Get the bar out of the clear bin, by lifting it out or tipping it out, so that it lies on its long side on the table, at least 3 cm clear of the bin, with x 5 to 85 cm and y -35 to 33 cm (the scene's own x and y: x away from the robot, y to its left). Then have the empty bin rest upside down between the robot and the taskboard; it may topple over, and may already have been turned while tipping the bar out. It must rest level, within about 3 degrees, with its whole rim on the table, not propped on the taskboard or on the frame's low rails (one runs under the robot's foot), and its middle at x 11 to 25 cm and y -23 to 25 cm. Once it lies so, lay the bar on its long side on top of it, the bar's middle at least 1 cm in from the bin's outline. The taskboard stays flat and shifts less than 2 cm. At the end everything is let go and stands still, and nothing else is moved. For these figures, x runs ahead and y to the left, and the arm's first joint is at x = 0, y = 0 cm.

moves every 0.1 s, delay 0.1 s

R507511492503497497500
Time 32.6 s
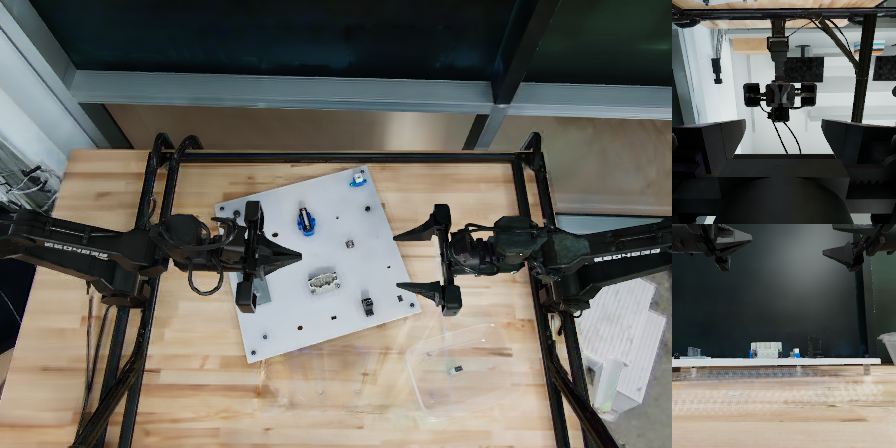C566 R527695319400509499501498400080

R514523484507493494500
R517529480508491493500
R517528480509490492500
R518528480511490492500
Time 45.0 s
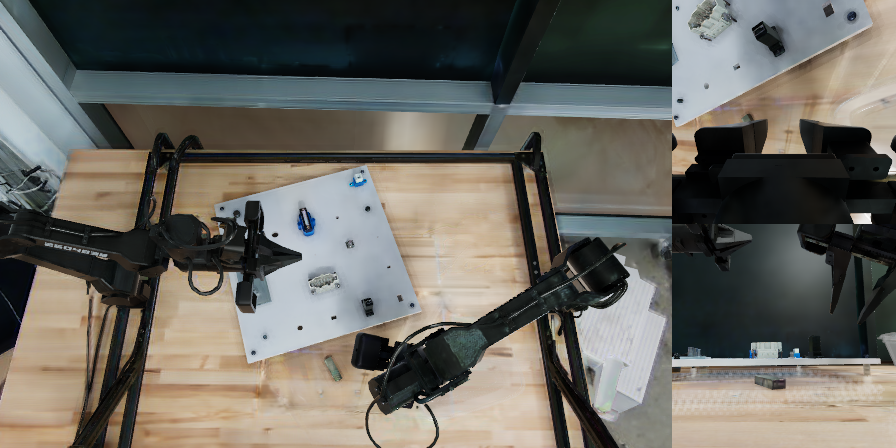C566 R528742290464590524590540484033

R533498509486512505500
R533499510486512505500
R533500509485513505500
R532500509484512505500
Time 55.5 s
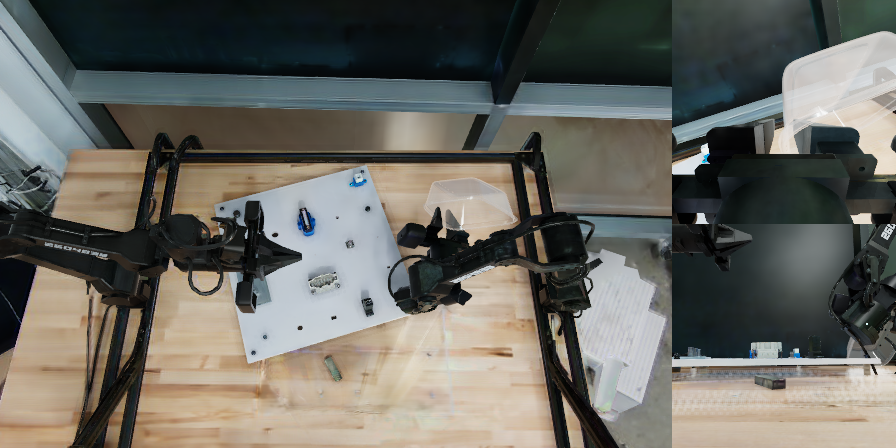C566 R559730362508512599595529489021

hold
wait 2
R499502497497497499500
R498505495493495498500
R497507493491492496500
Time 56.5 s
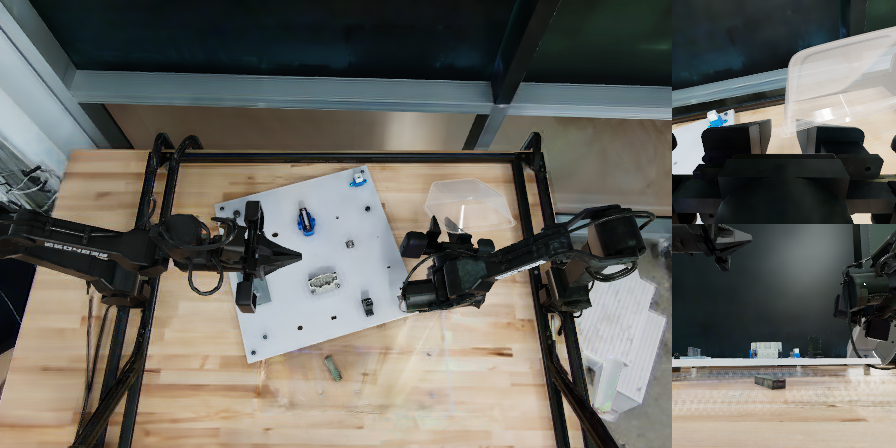C566 R558735358491532594598519503029

R498511486487487491507
R500512485488487491511
R502511485488487491508
R503511483488487490508
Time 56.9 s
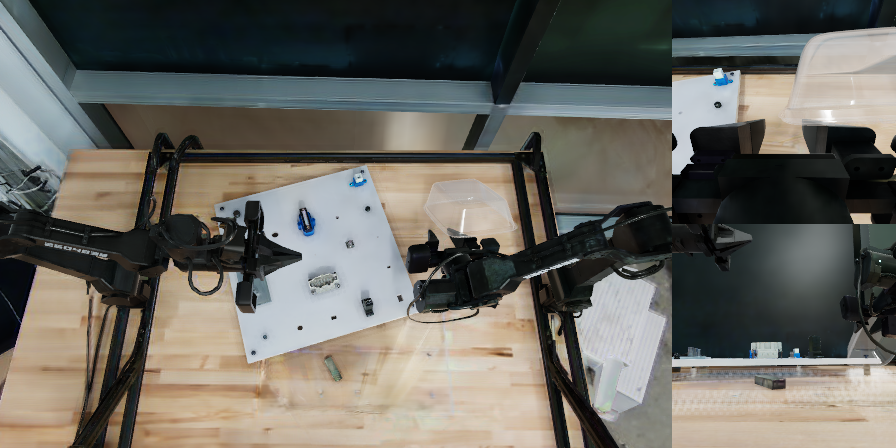C566 R558739352480549585598508518042

R504511482489487489500
R505510480489487488500
R507510480489488488500
R509509476488489488500
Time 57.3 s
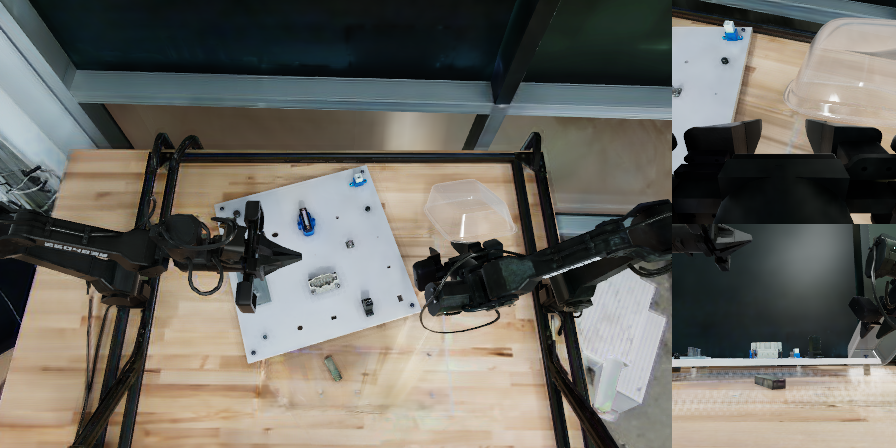C566 R560743344476566571594497535045

R510508475488489487500
R512505470488491488500
R516504467488492487500
R510501477492496492500
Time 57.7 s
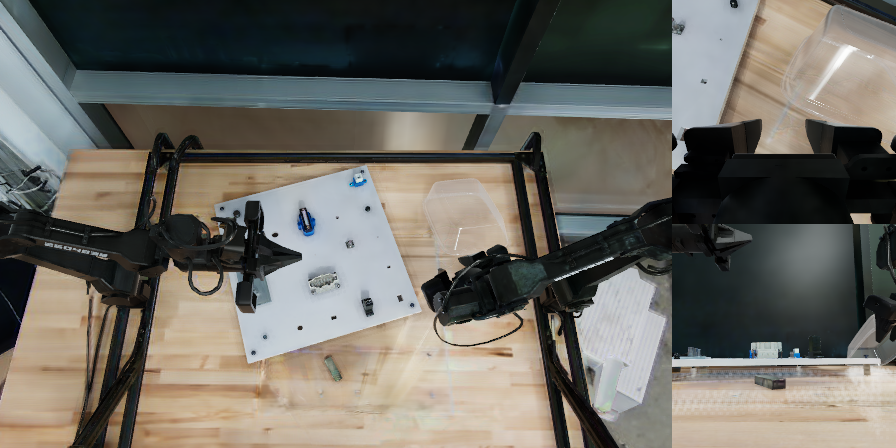C566 R565746333480580556587489548045

R511496479493499494500
R511491475493500495500
R512490474494500494500
R508495485497501496500
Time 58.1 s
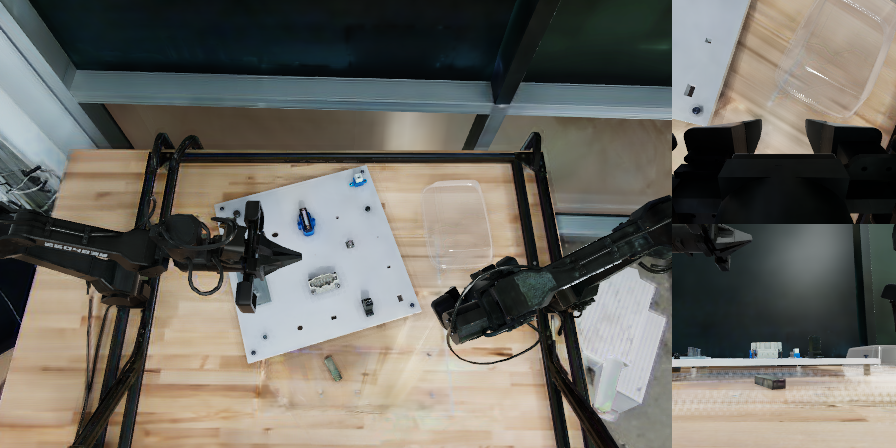C566 R569743323486586548586486550045

R508486482496503497500
R511475473495506497500
R509481480496504498500
R504494493
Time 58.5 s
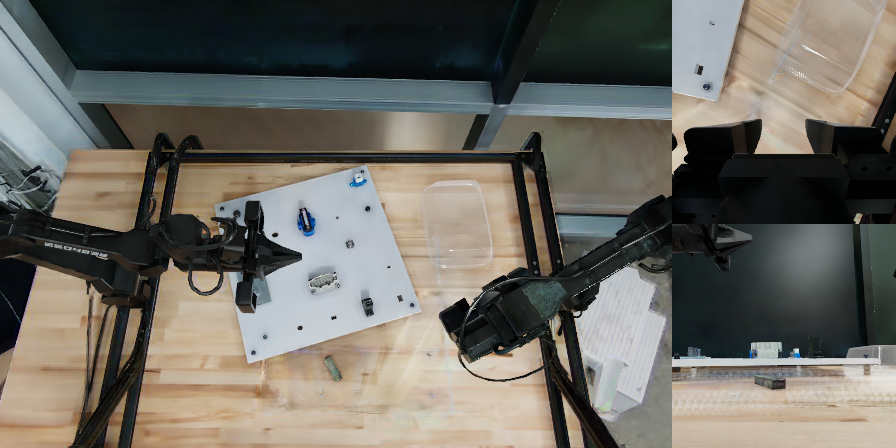C566 R573736315493589545588485545045

hold
hold
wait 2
R487504495
R474508489499501501500
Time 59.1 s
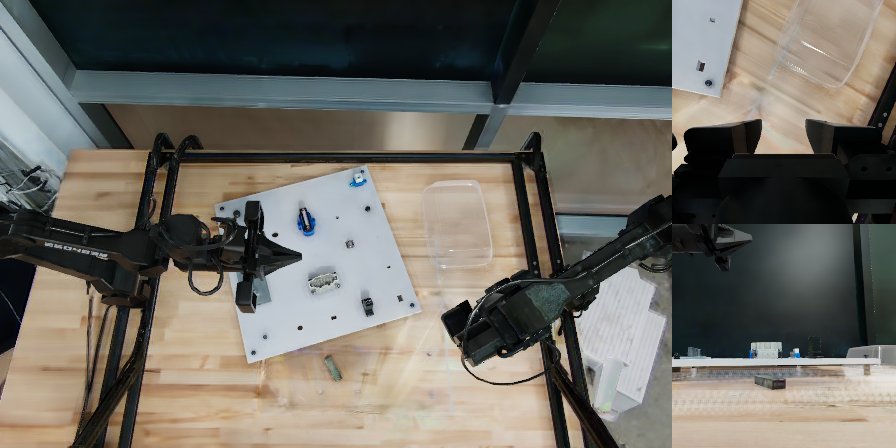C566 R572737315493589545588484546045

R466510486
R477507490
R477505490499500501500
R471505488
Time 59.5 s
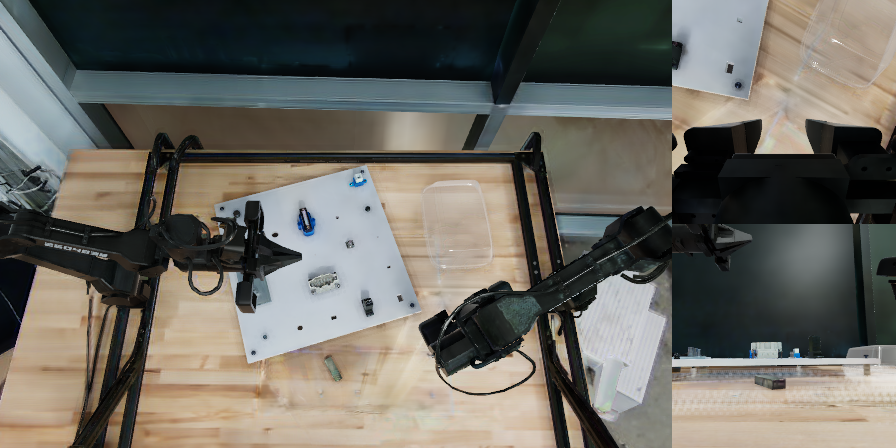C566 R561740311492590544588486545045

R465505486499500502500
R477504490
R478503490
R471503488499499501500
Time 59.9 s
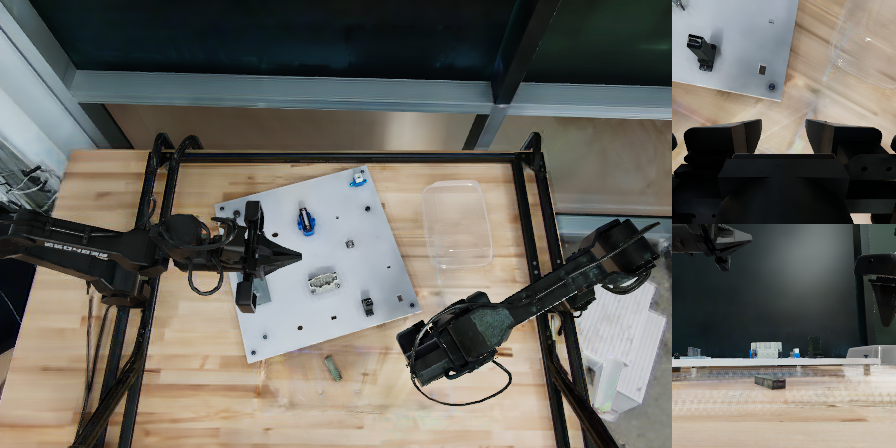C566 R550742306490590542589489545045

R464503485
R476502491
R477501490499500501500
R472502488
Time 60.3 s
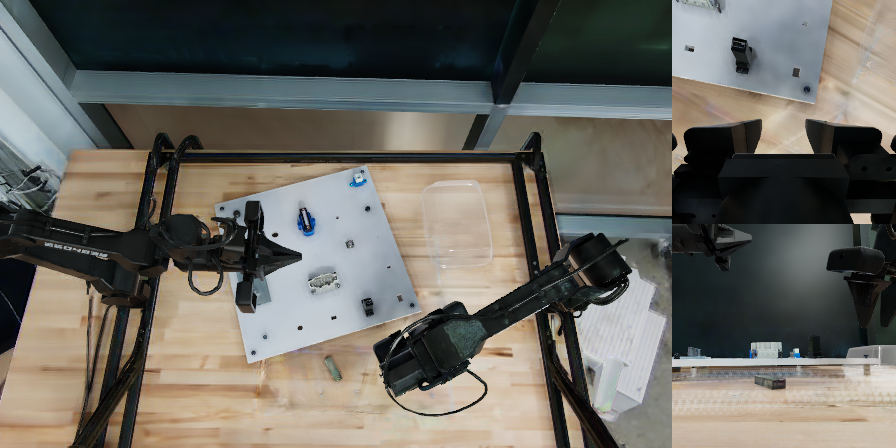C566 R539743301489590541588490546045

R465501485499499502500
R477501490
R477502490
R471503488500500501500
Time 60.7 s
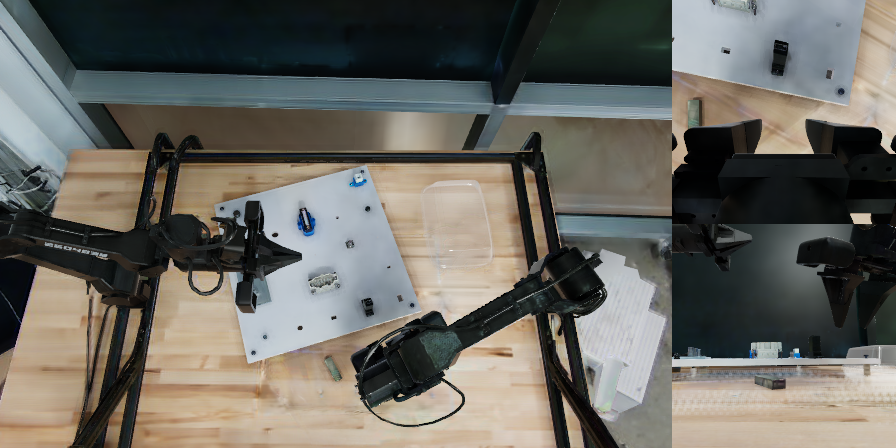C566 R528744296487591540588492546045

R465502485499499502500
R477502490
R478505491
R472507488499499501500
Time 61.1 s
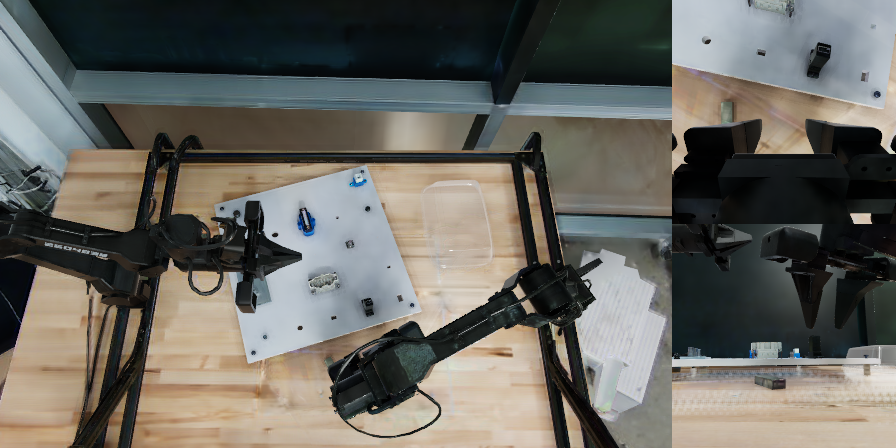C566 R517746292485591540588494547045

R466508486
R478506490
R482512492499498502500
R483518492499498502500
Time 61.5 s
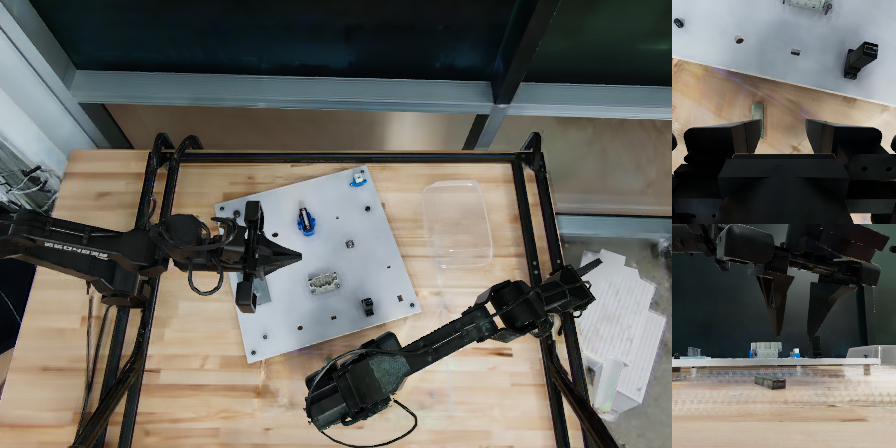C566 R507749288484591538587495548045

R482520492
R486516494499499501500
R490510496
R494510497499499501500
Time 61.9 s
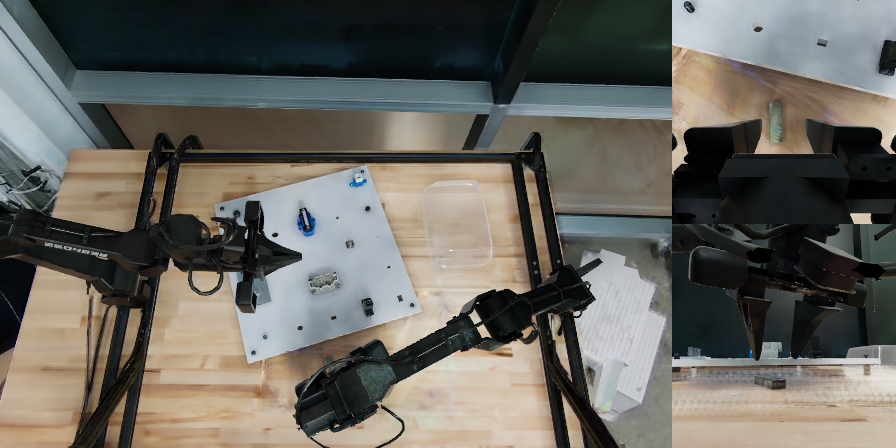C566 R502756285481591537587498550045

R497509498
R499510499
R498508500500499501500
R499506499
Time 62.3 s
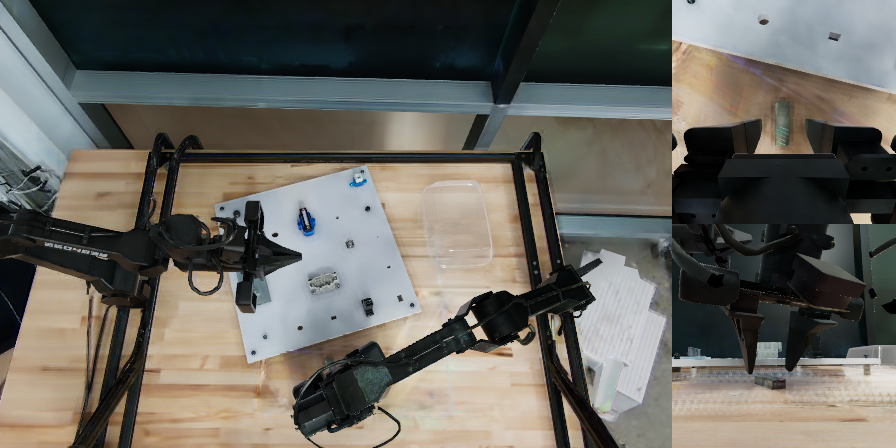C566 R501760285480591536586498551045

R499507499
R499505500
R499506500
R499505500
